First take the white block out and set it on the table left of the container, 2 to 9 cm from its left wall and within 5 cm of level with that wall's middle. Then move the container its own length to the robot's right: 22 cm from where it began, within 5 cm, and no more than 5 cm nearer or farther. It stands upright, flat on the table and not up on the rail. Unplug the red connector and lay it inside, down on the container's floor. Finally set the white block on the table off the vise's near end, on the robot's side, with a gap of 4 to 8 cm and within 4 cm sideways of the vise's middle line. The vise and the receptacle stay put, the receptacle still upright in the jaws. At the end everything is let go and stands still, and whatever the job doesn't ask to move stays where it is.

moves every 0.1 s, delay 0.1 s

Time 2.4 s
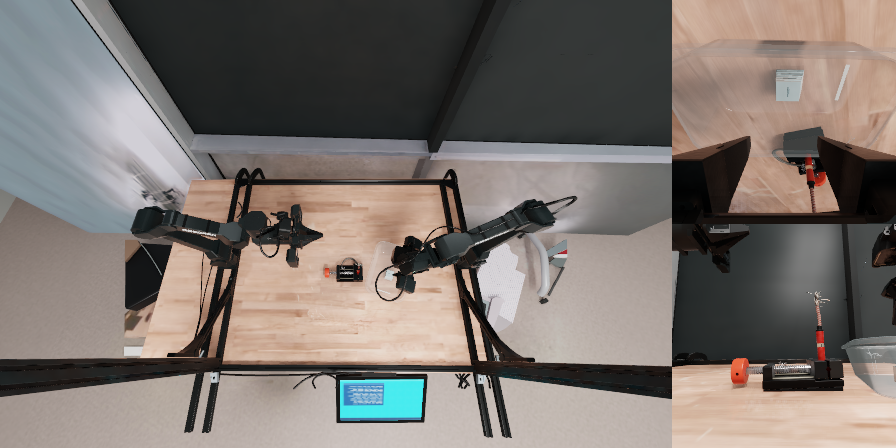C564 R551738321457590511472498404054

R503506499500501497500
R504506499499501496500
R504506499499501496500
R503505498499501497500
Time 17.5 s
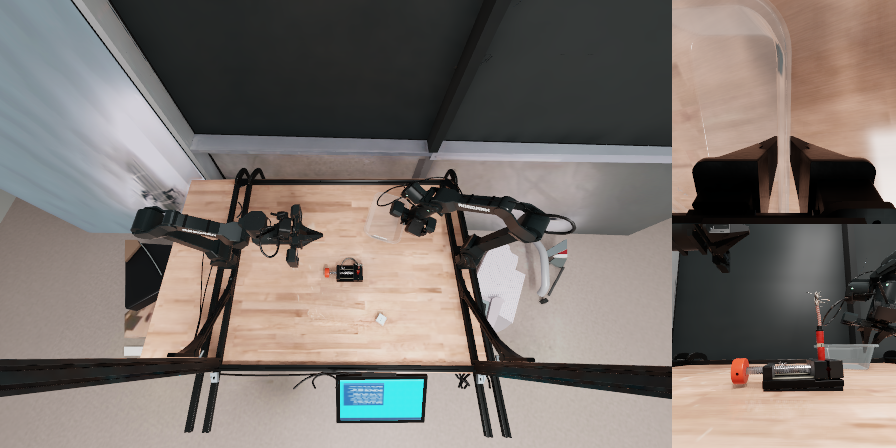C564 R564750371468594509590533471007

R500502501500500499525
R500502500500500499525
R499500500500500500520
hold
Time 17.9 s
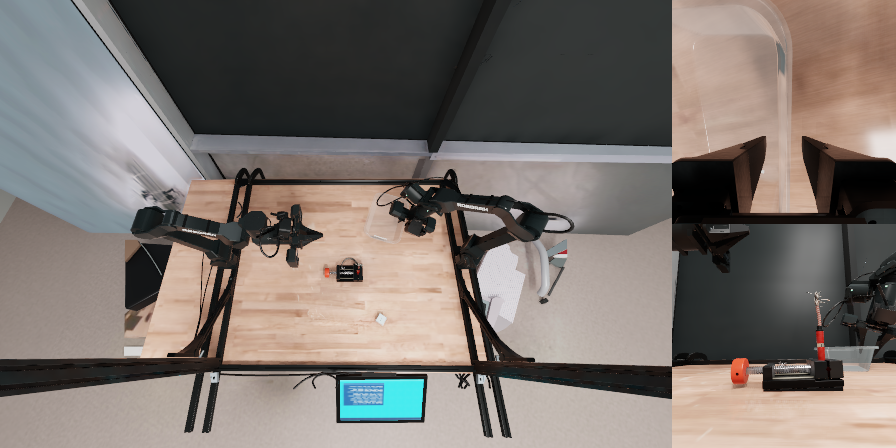C564 R564751371469594509590533471029

hold
hold
R504486498
R508473495499500501500
R503471488494505505500
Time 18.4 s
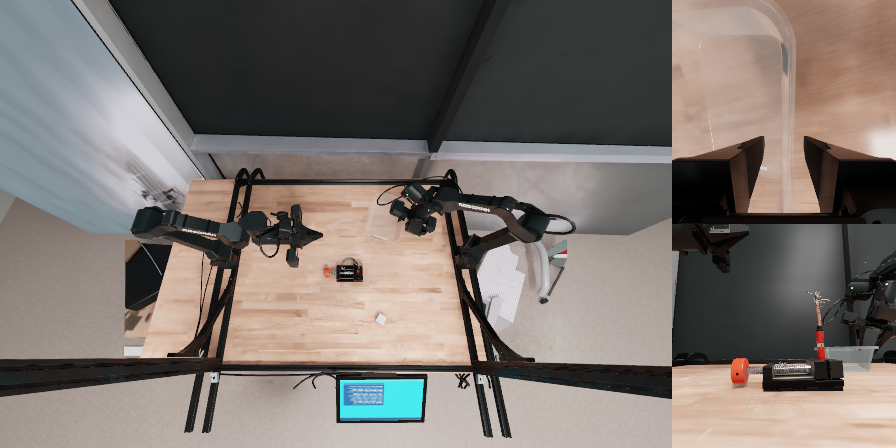C564 R565748371468594509590533471031

R497477481489509508500
R489484478487511510500
R487489478486511510500
R486493478485511510500
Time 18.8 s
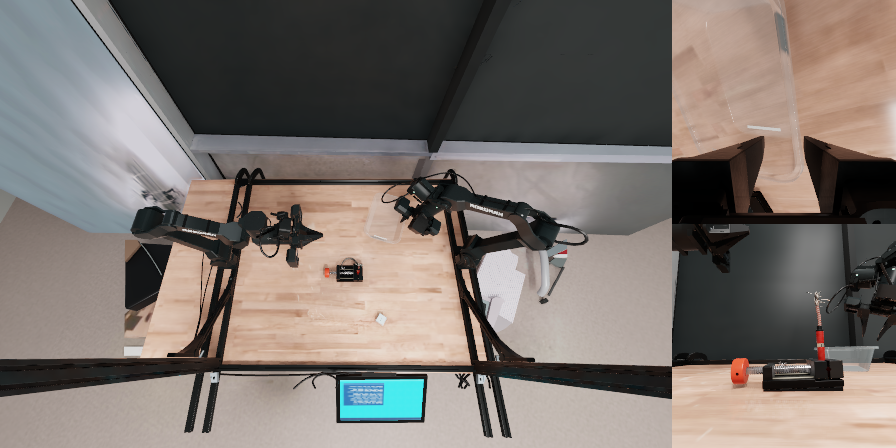C564 R563739364459591501582537456031

R486493478485511511500
R485494477486511511500
R485495477486511510500
R483497477486511510500
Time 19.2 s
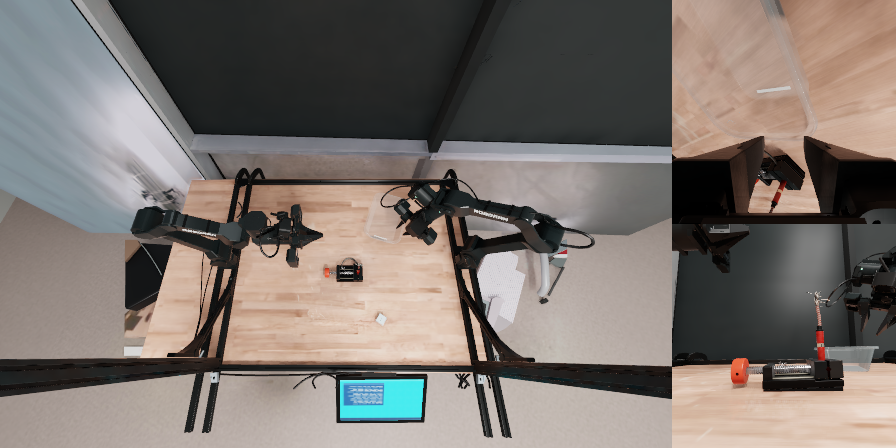C564 R557737355446584491568537436031

R482498476485511510500
R481501476486511510500
R480502476486511509500
R480504477487510509500
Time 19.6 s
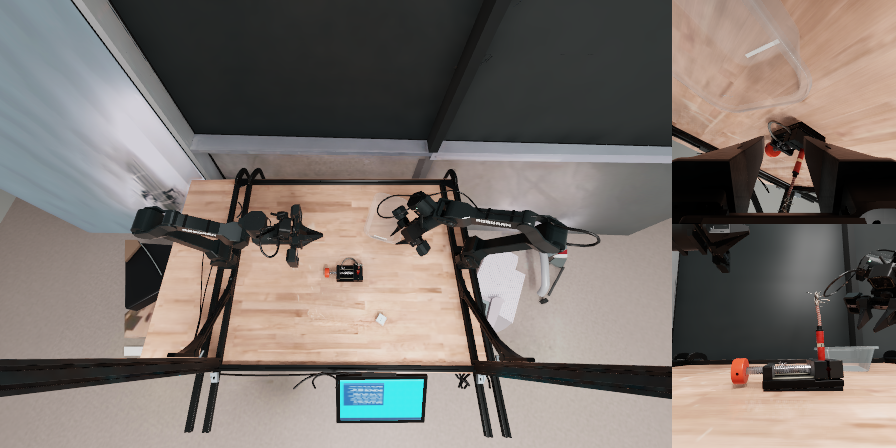C564 R550736346434573485552531420031

R480504477487510508500
R480505478488509508500
R480506477488509508500
R480506478488509509500
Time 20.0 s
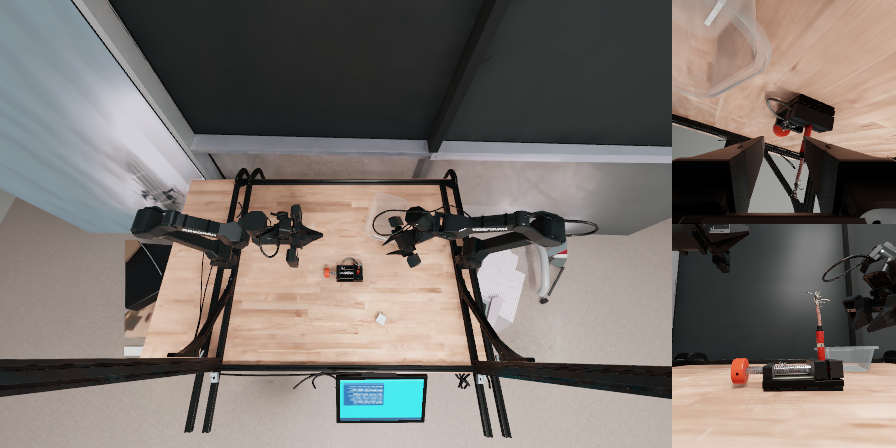C564 R542738337424563484537522410031

R480505479488510509500
R488504488493506505500
R490503488494505504500
R488502488493505505500
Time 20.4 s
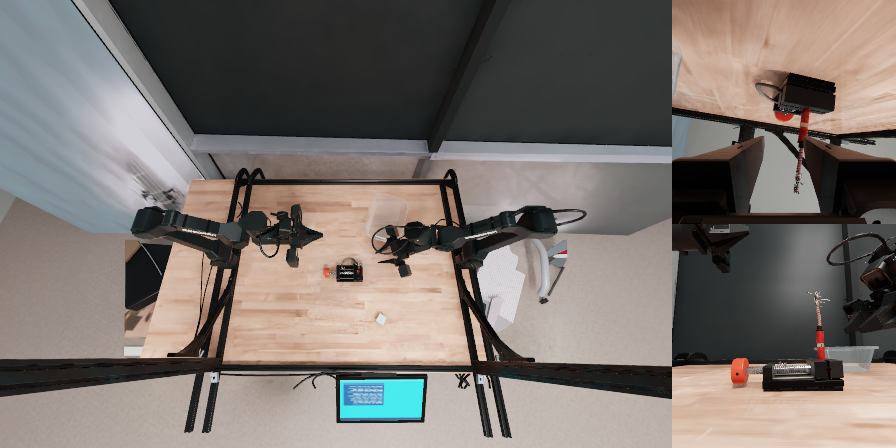C564 R535740330417553485525513404031

R488503486492506505500
R493502493496504503500
R495503494497502502500
R495503495497503502500
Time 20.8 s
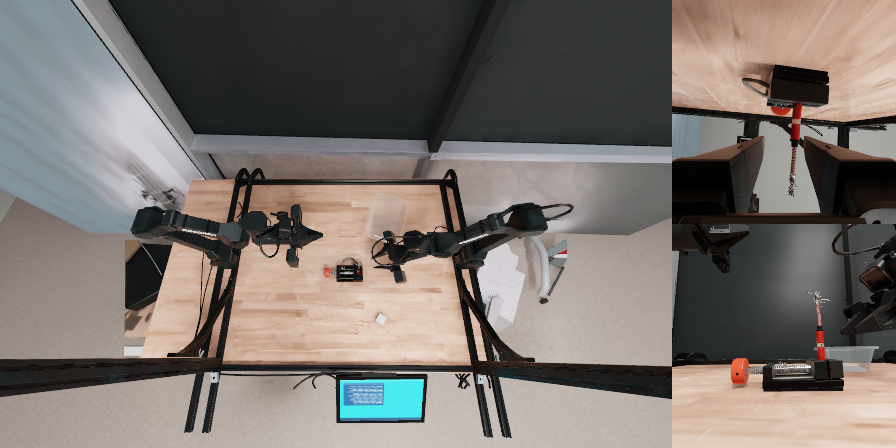C564 R531741326413547487518507402031

R494503493496503502500
R495501495497503502500
R496501496497502502500
R496502495497501501500
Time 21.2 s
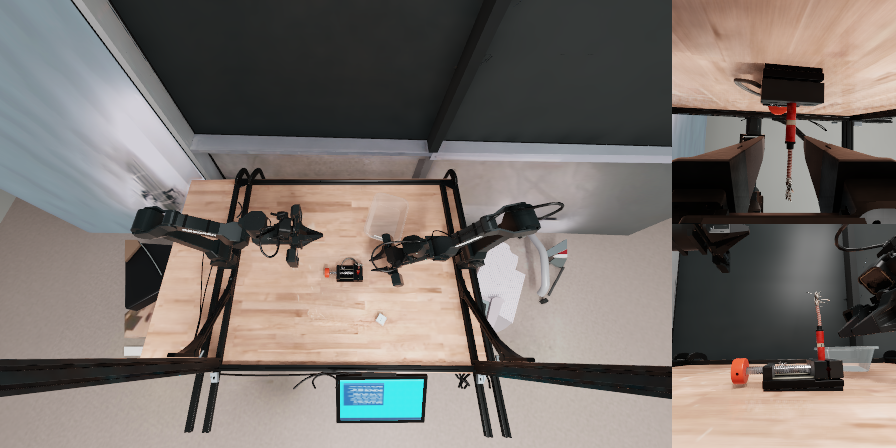C564 R529741324411544488515503401031

R496502496498502501500
R496501496498502502500
R497500498
hold
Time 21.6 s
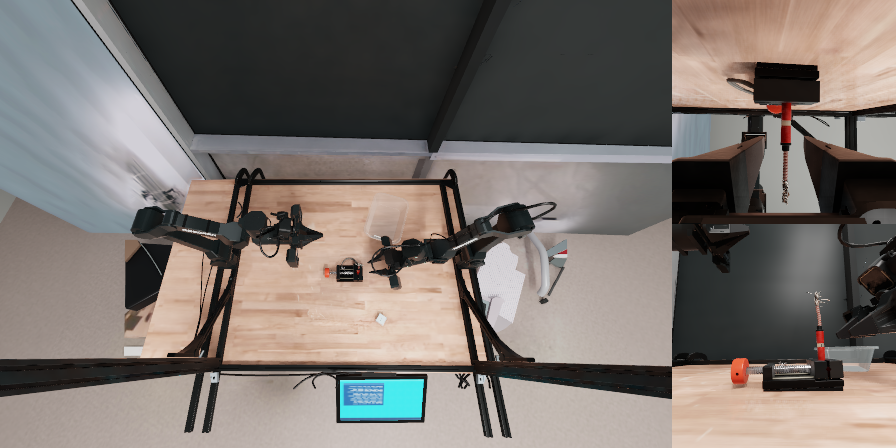C564 R528742322410542489512501401031

hold
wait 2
R492502499
R483504498
R478503498
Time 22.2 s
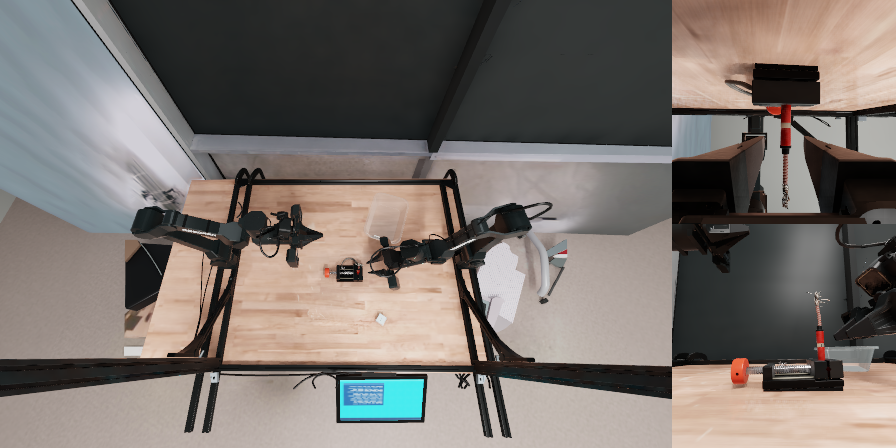C564 R526743322410542489512500401031

R478503498
R482502497
R485500498
R493500499500500500468
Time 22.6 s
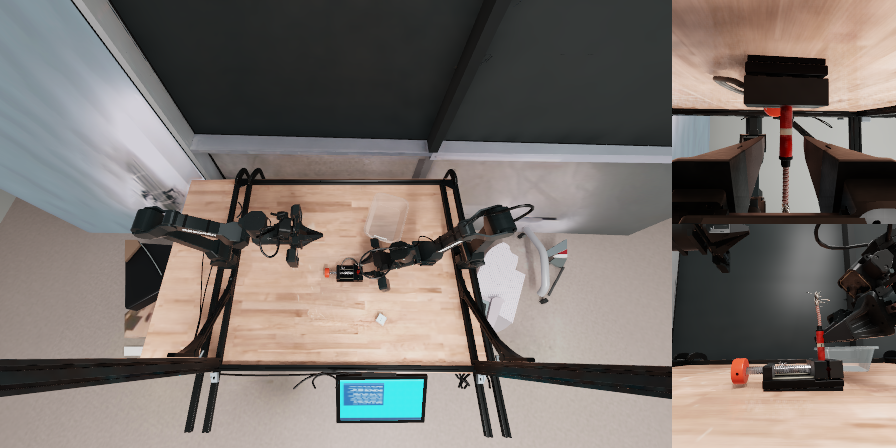C564 R518744321410542489512500401031

R497500500500500500468
R500501500500500500481
R500500500500500500490
R500501500500500500490
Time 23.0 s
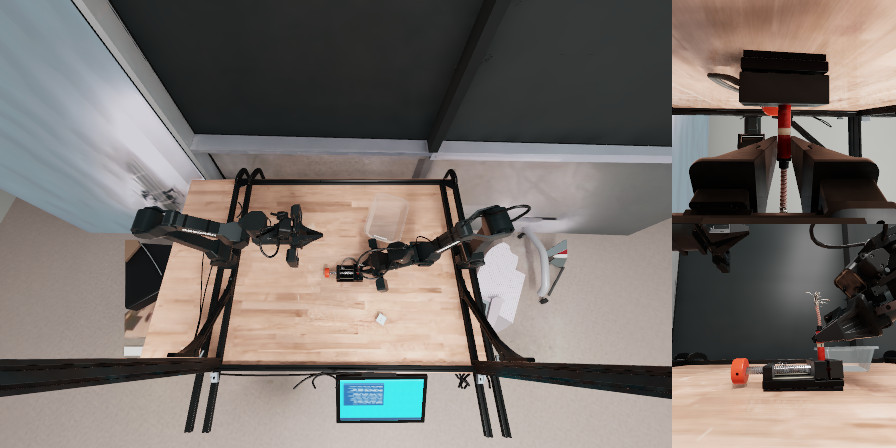C564 R517744321410542489513500401010

R500500501500501500490
R500496500
R500491500
R500486500
R500484500
R500478500
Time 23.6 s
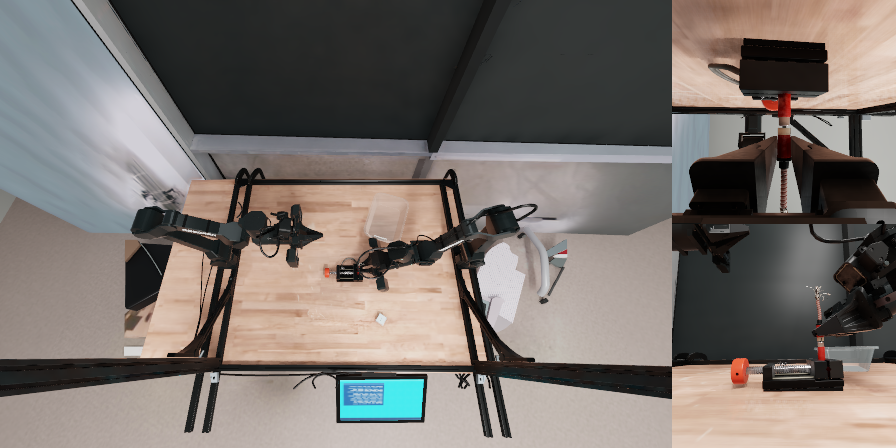C564 R517741321410543489512500401010

R500474500
R500483500
R499493500
hold
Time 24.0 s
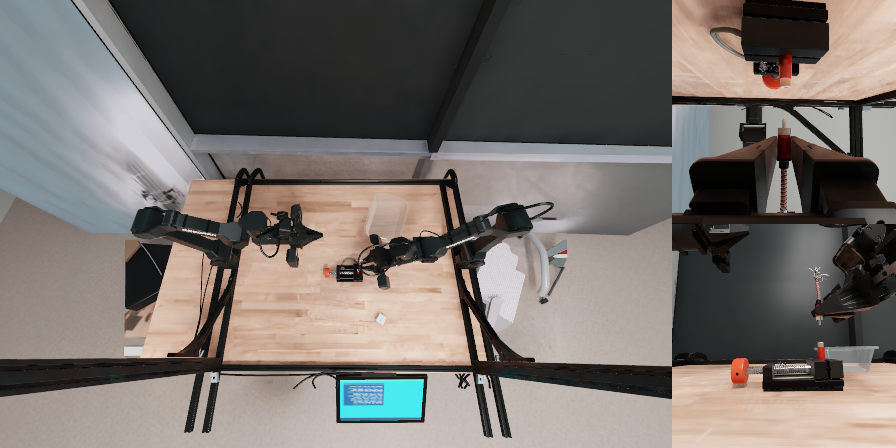C564 R517734321410542489512500401010

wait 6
R506501509504495495490
R511502519508491490490
R514501523510489488490
R514501523511489487490
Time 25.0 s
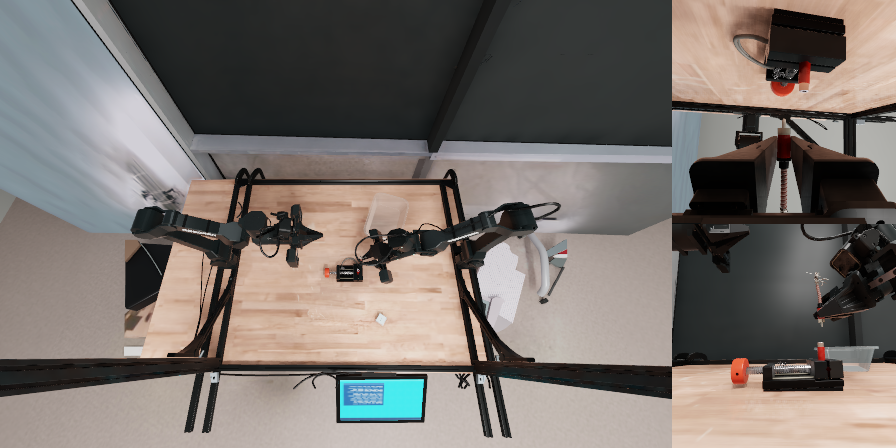C564 R519734326415551486520505402010

R514502524511489487490
R514501525511489488490
R514502524510489487490
R514501524511489487490
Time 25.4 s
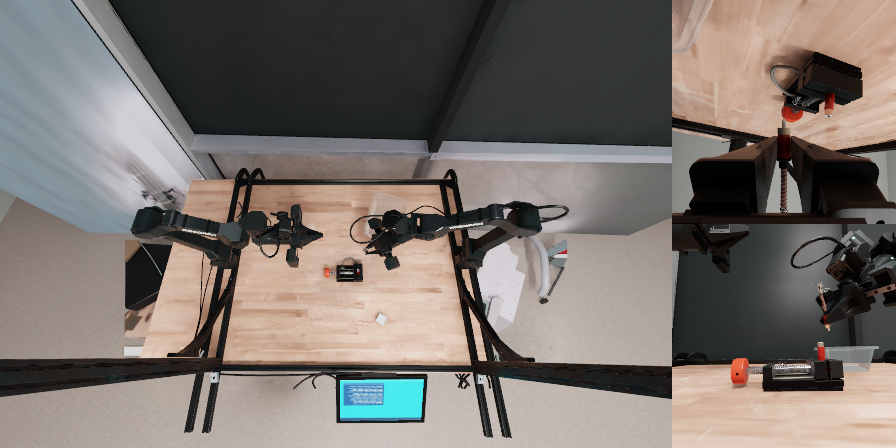C564 R525734335428567482536514408010

R514501524511489488490
R514502525511489488490
R514501524511489487490
R514500525511489487490
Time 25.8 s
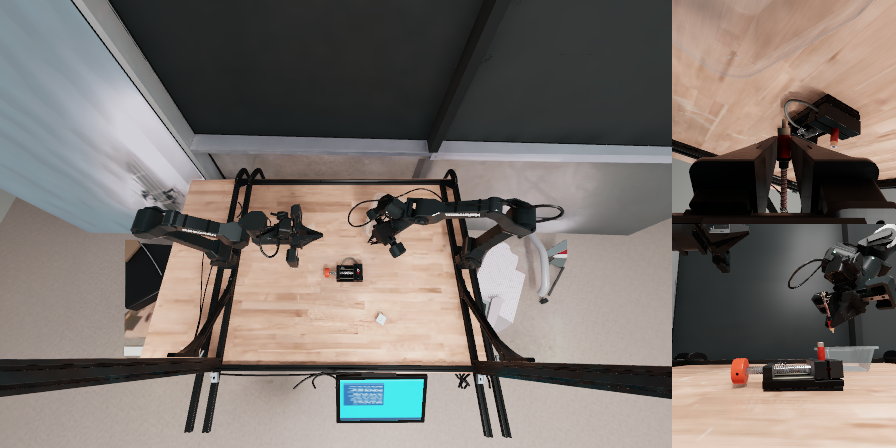C564 R530735345443580483552519417010

R514501525511489487490
R514501526511489487490
R514502525510489487490
R514501525511489487490
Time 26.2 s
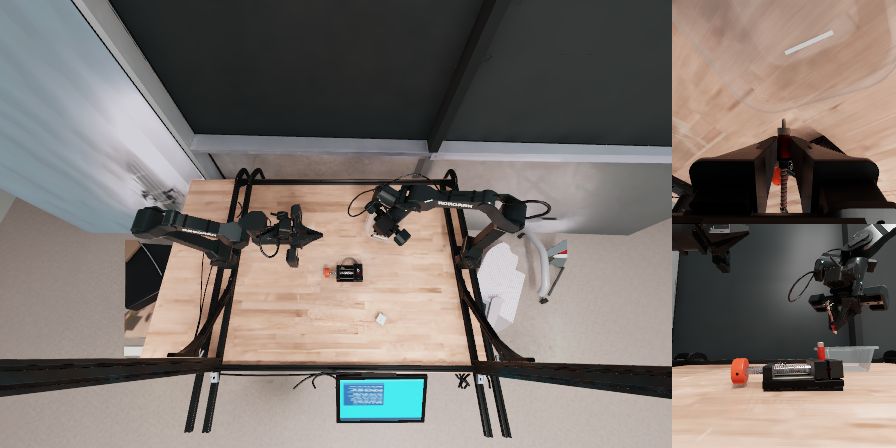C564 R536735355461591488568520429010

R515502525511489487490
R515501526511489487490
R514502526510489487490
R514502526511489487490
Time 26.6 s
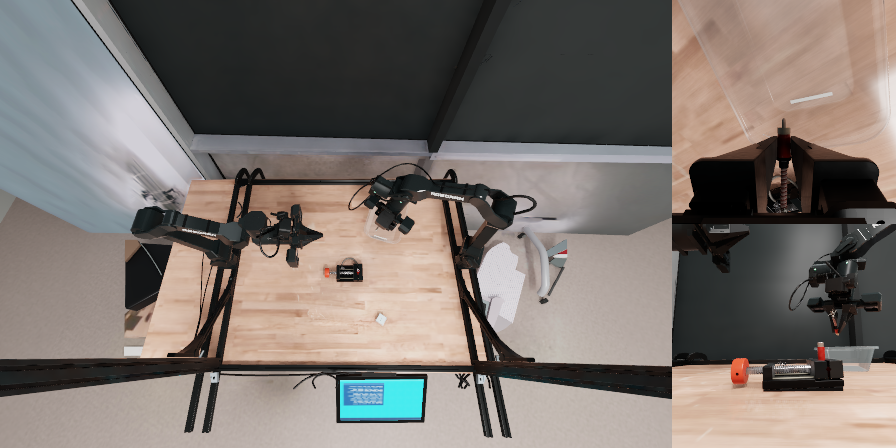C564 R541736365479598497581516444010

R514506525511489487490
R514509525511490488490
R513514523509490489490
R511517522509491489490
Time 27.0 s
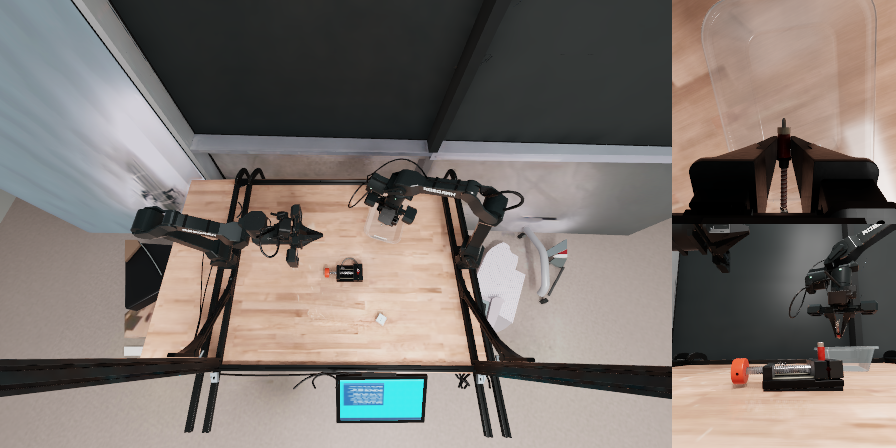C564 R547739375495599509591508459010

R509522517507493491490
R507525513505494493490
R504525508503496496490
R503522505502498498490
